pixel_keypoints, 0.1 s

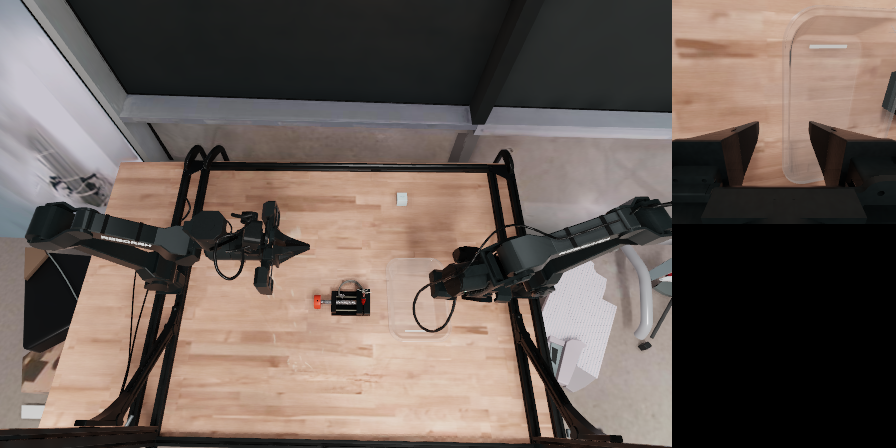R 285 172 968, -23 43 87, -97 -10 -21, 46. Camera 1042, -1 -44 -90

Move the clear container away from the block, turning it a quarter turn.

R643586506628609506604607506
